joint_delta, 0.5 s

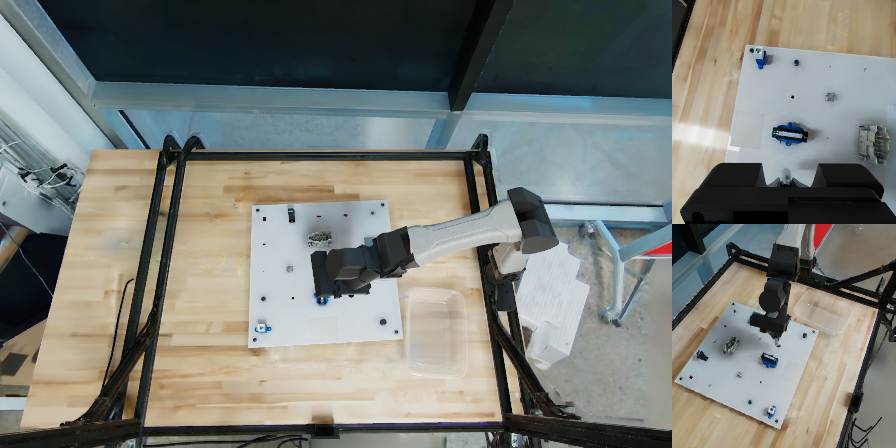R joints 8 103 81 -39 0 0, 403 58 110, 47 7 -88, 14 -99 0, 13. Camera 453 288 1052, -2 -39 -92, -100 2 2

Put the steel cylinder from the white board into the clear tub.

R500481503463500500487
